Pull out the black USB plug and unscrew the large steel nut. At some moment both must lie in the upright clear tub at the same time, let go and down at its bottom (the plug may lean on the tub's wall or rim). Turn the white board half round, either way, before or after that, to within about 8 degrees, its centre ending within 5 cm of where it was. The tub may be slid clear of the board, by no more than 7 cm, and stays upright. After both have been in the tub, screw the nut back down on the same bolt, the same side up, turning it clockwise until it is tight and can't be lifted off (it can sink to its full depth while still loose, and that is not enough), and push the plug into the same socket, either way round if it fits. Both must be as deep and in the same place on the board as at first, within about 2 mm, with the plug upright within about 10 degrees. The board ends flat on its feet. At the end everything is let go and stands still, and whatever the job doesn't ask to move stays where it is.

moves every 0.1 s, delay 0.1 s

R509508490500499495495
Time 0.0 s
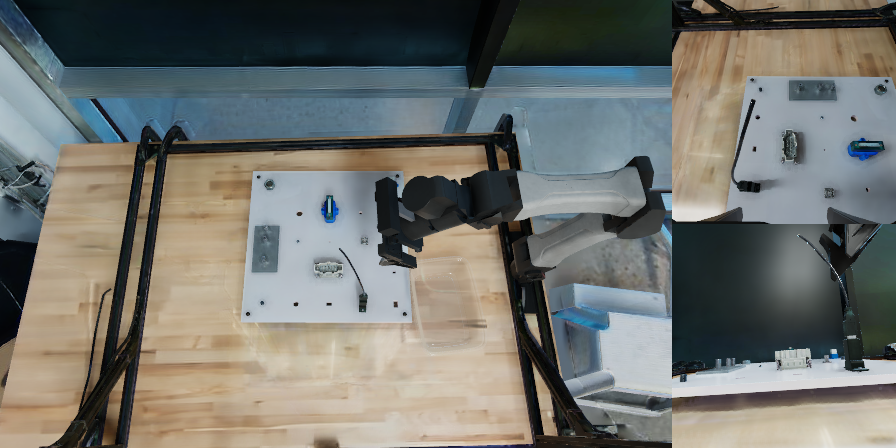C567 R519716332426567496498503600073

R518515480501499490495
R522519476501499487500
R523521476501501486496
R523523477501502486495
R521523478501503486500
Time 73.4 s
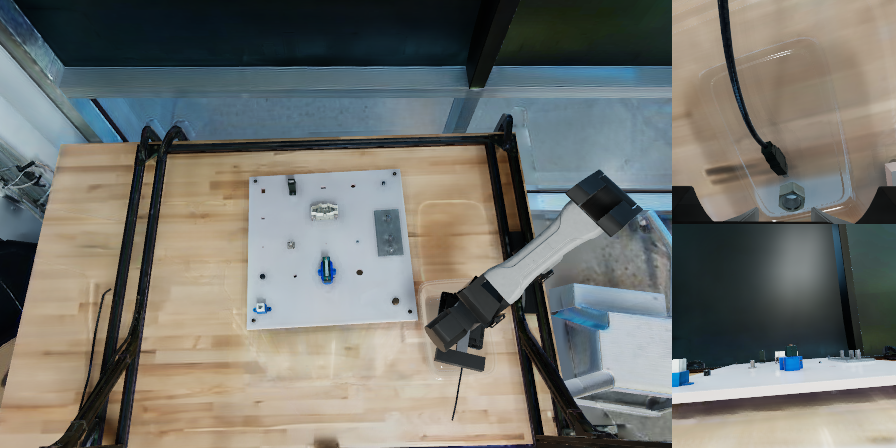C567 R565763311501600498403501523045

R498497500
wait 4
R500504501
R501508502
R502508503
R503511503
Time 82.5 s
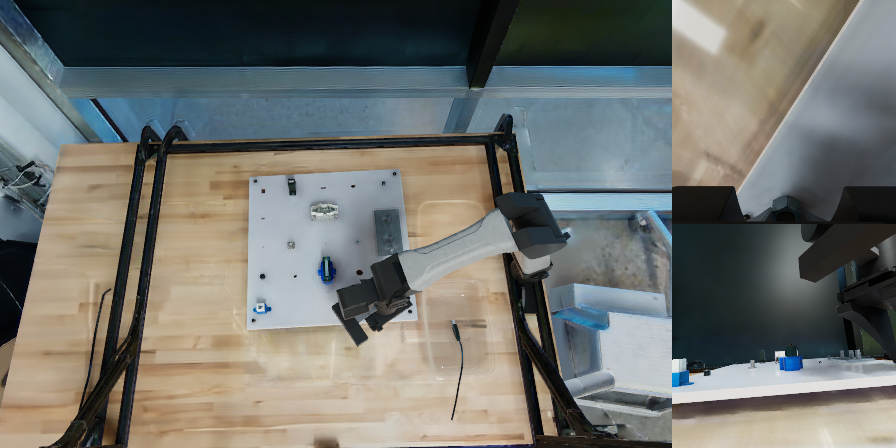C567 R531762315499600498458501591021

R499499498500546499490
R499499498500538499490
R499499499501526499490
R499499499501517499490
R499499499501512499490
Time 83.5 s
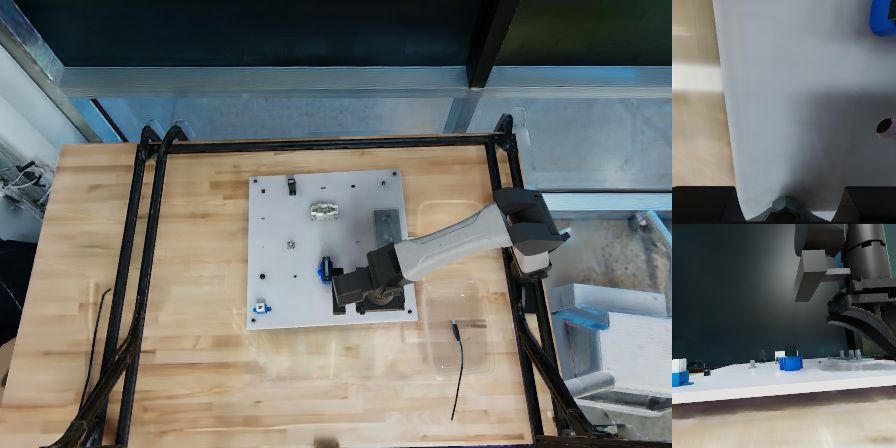C567 R531762315499600499496501600021

R499499499500506500490
R499499499500505500490
R499499499500503500490
hold
hold
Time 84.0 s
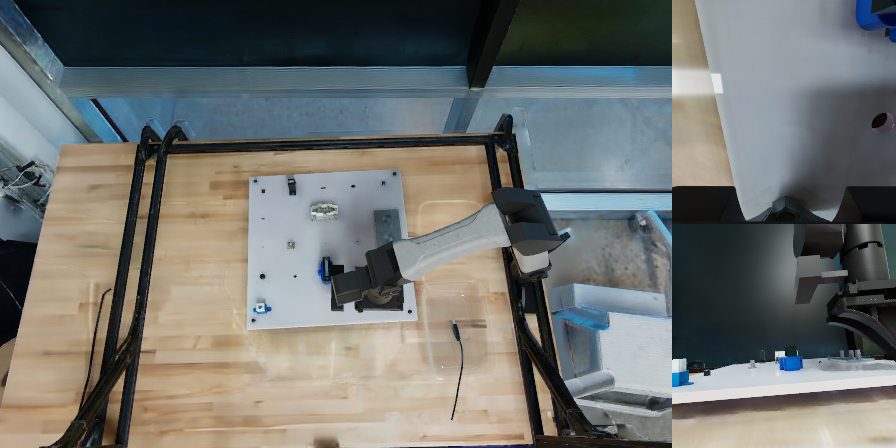C567 R531762315500600500502500600021

hold
hold
R500499500500505501490
R499499500500510501490
R500499500500509501490
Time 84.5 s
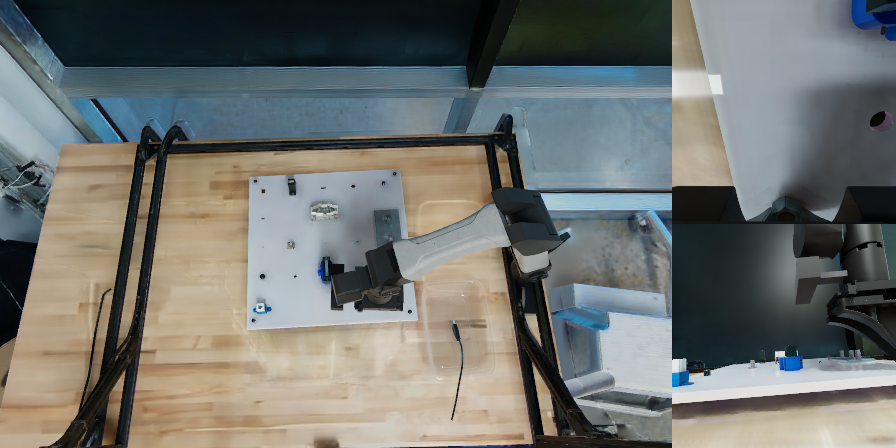C567 R531762315500600500505500600021

R500499500500506501490
R500499500499503501490
hold
hold
hold
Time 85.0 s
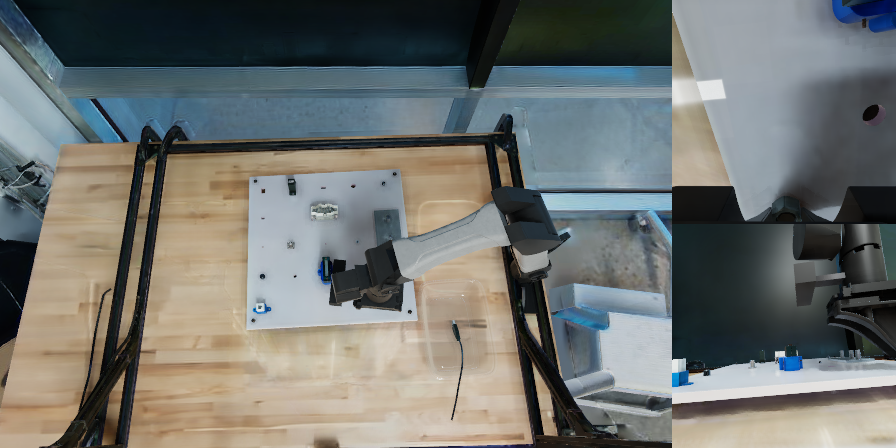C567 R531762315500600500511500599021

R500498501500500501514
R500497501500499501506
R500497501500499501514
R502497500500494500500
R502497500500492500507
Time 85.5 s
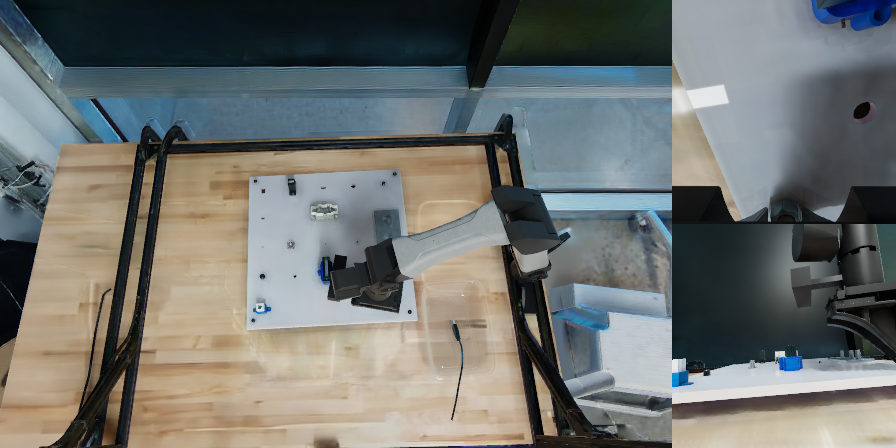C567 R530762315499600500518500598037

R502497500500491500500
R503497500500490500500
R502497501500490500500
R502488500500491500500
R502479499500492500500
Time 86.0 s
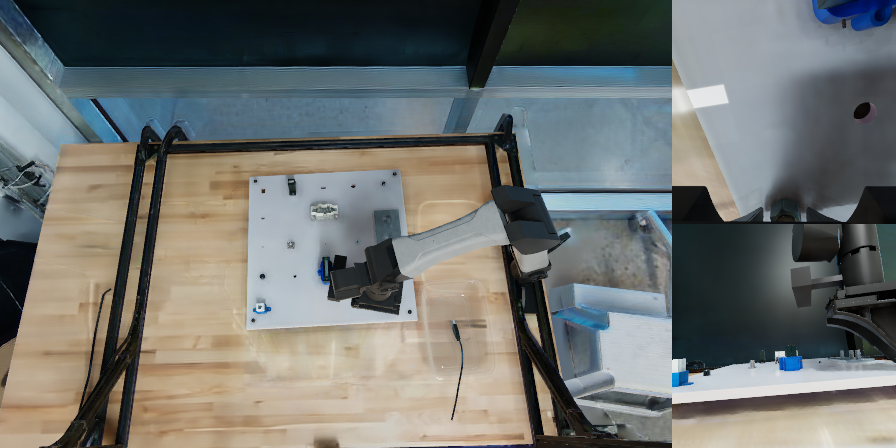C567 R531762315500600500515500599037

R498472499500488501500
R495469498500483503500
R496470497499477504500
R499472496499473504500
R505479494500471504500
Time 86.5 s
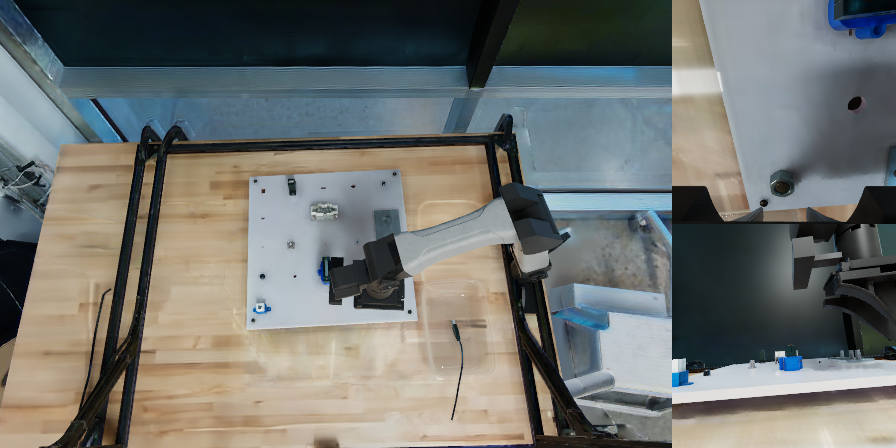C567 R531752315502600500499500600037

R510484492500470503500
R516490491500469502500
R522495491501470501500
R526500492501470499500
R526502492501470499500
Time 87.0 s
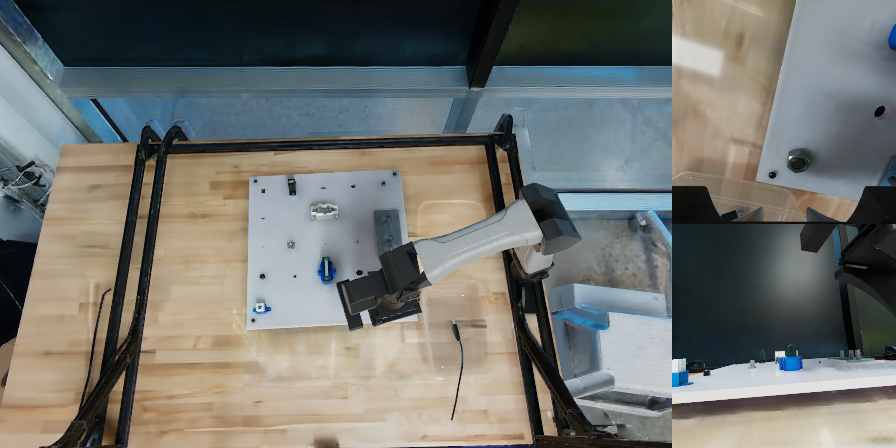C567 R537747311499600500465500594037

R524502492501471500500
R523502492501471501500
R523501491501471501500
R523502492501471501500
R523502492501471500500
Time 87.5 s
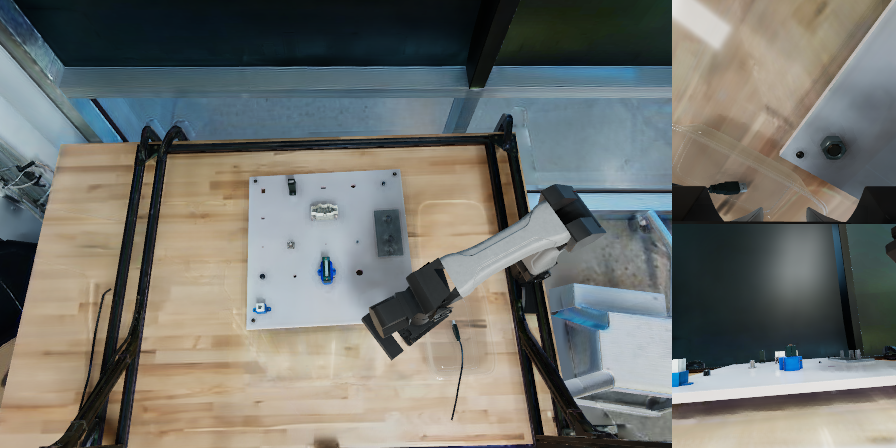C567 R546747307498600499436500577037

R523503492501471500500
R522503492501471500500
R522503492501471500500
R522503492501471501500
R522503492501472501500
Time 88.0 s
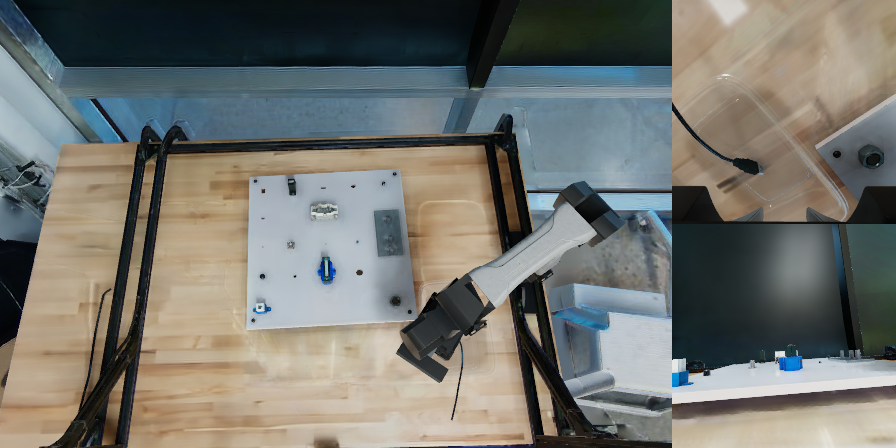C567 R556747303498600499414499551037

R521504492501472501495
R520506493501472501495
R516514495501472500500
R512519497502474500500
R508518500502480500500
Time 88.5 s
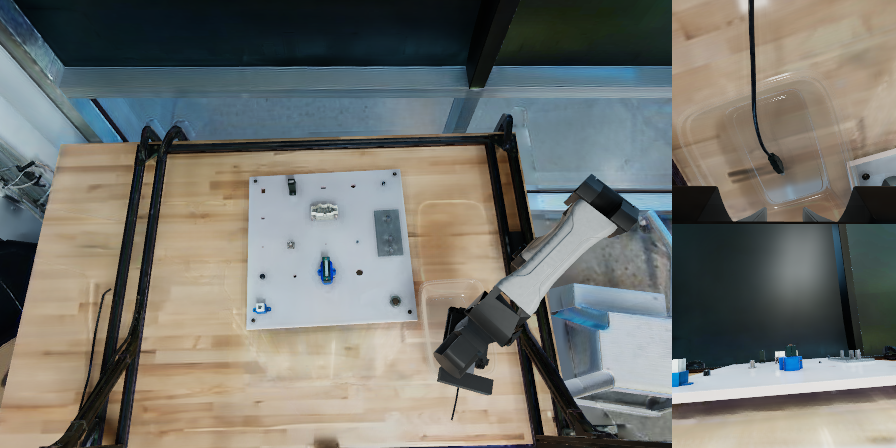C567 R563750299497600497402498520031

R506516501502483500500
R503514502501486500500
R503514502502488500500
R503513502502489500500
R503513501502490500500
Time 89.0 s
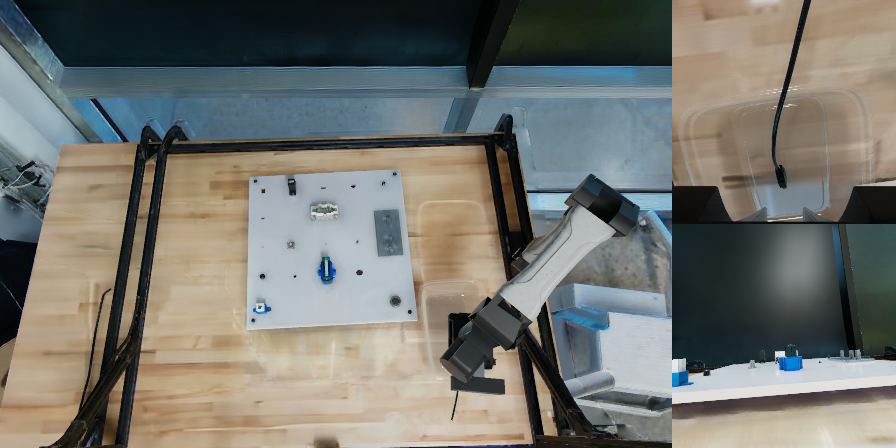C567 R564755299498600497400498507031

R503513502502490500500
R504513503502490499500
R504512503502491499500
R503509502502493499500
R503507502502494499500
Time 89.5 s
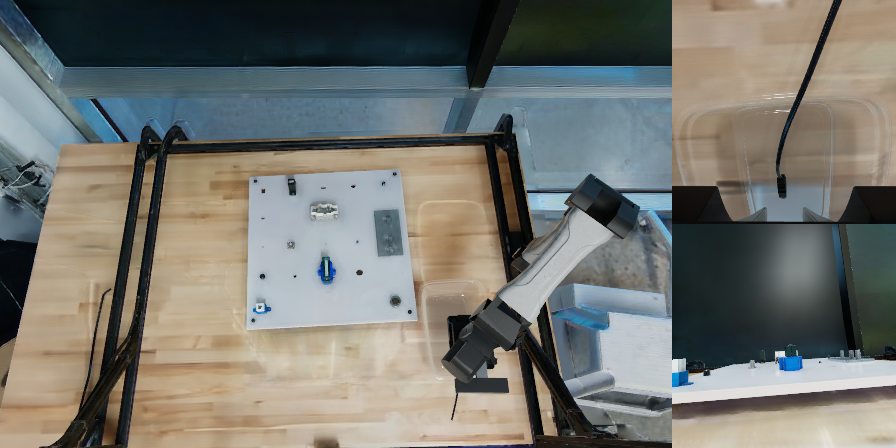C567 R564758299497600497400497500031

R504506502502495499500
R504506502502496499500
R504506502502496499500
R504506501502496499500
R503505501502497499500
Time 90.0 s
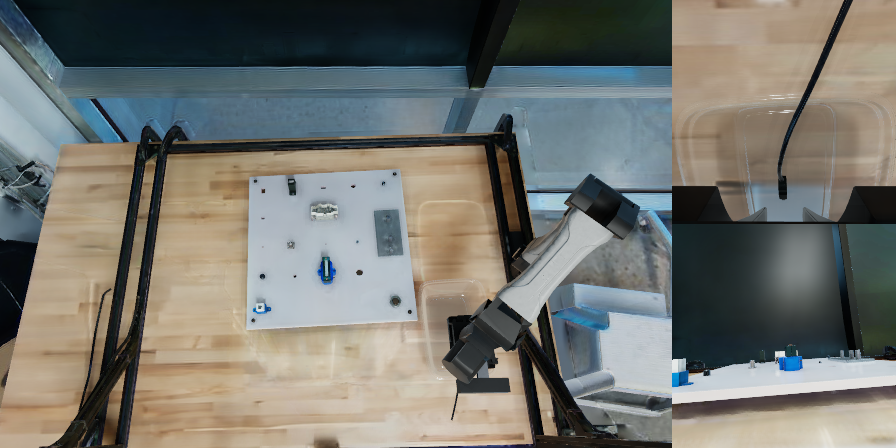C567 R564758299498600497400498498031

R501503501
R500503501
R500502501
R500502501
hold
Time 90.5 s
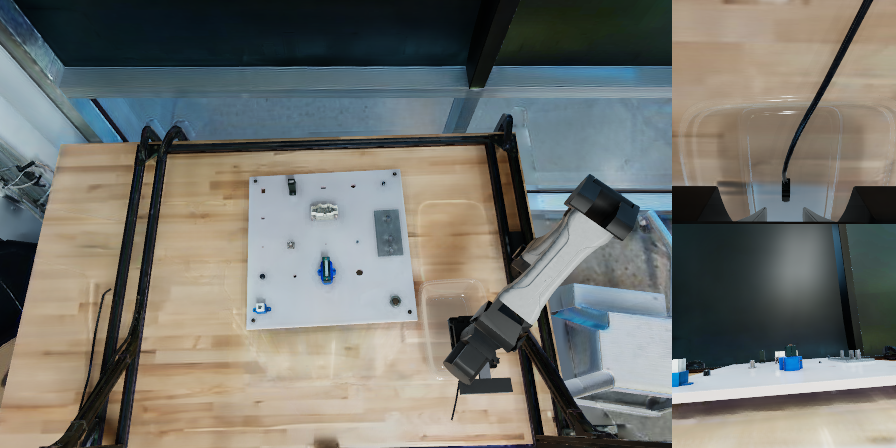C567 R565759299498600498400498496031

hold
hold
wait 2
R499505500499500502500
R499510500499500503500
R500508501
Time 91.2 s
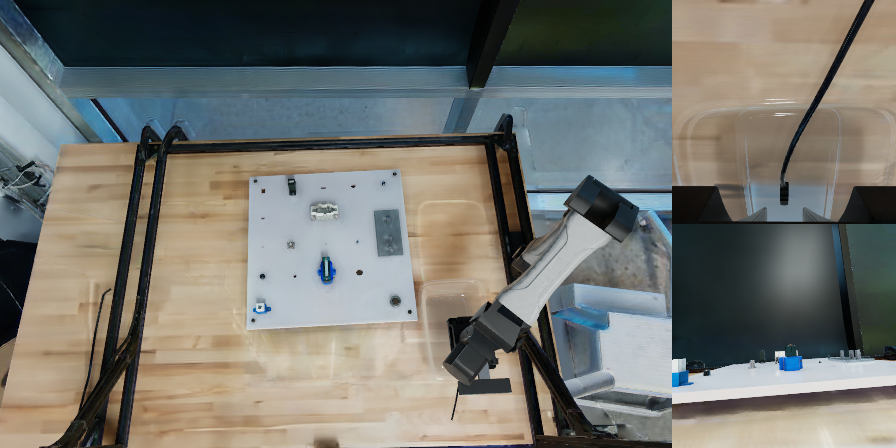C567 R564761299497600498400497496031

R500506501
R499506499500501502500
R499507500
R500508501
R500508501
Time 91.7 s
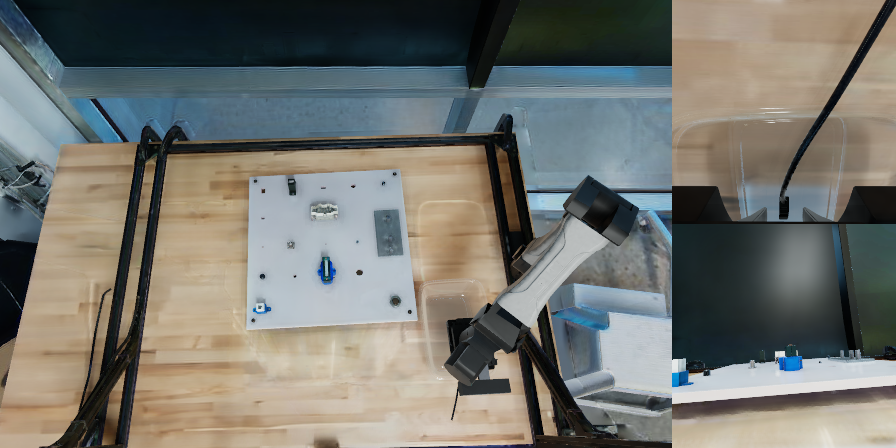C567 R564765299495600498400495495031

R500508501
R500505501
R500502501
hold
hold
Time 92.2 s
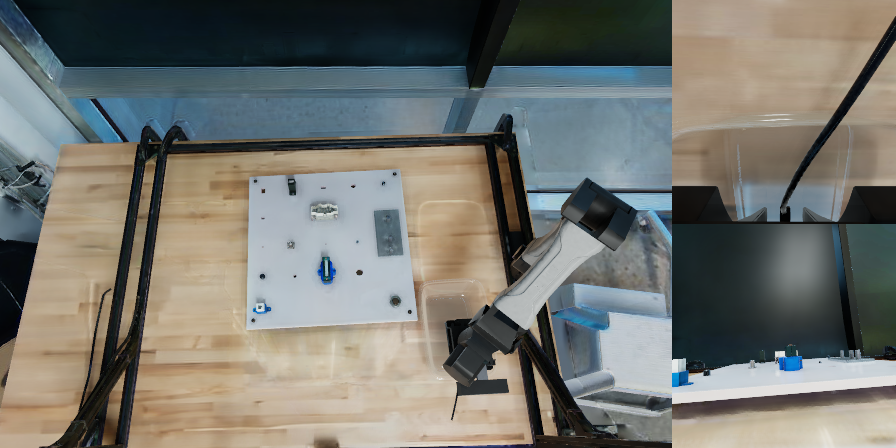C567 R564767299495600498400495495031

hold
R500500500499501500469
R500500500499501500469
R500500500500501500483
R500499500500501500495
R500499500500501500495
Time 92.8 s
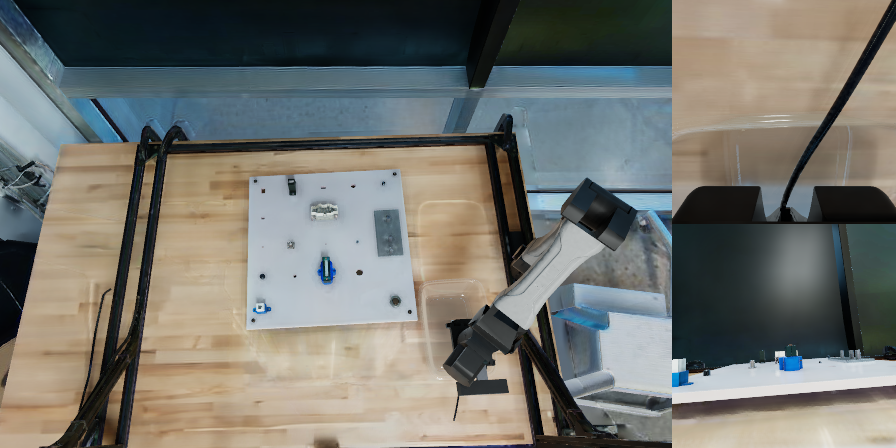C567 R564767299495600498400495495006

R500499500500501500495
hold
hold
hold
hold
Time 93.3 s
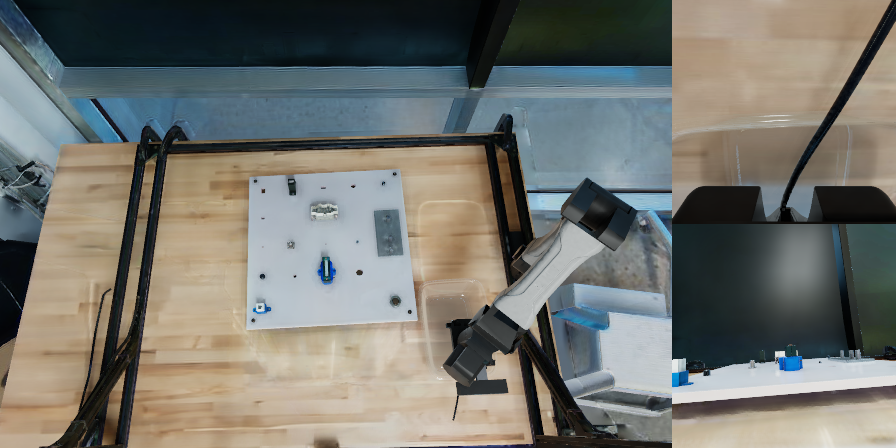C567 R564767299495600498400495496006

R500481500498502501495
R500462500496505503495
R495446497493508506495
R487439491489509510495
R480447500488512511495
R476457510489514510495
